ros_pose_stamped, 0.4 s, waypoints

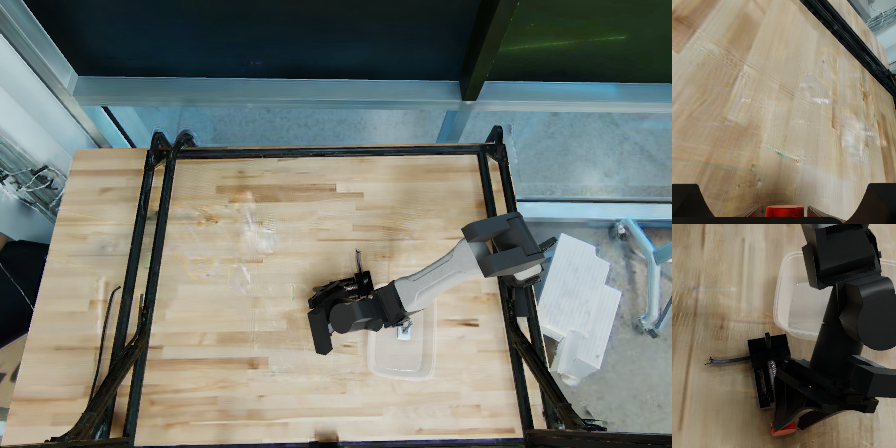R 479 52 33, 78 -27 -57, 18 -77 61, 42. Camera 446 319 1074, -1 -40 -92, -100 1 0
pose: {position: {x: 0.4789, y: 0.0518, z: 0.0331}, orientation: {x: 0.857, y: 0.220, z: 0.388, w: 0.257}}
gripper: {position: 0.0420}

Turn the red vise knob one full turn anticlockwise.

pose: {position: {x: 0.4790, y: 0.0482, z: 0.0268}, orientation: {x: 0.853, y: 0.222, z: 0.391, w: 0.265}}
gripper: {position: 0.0419}
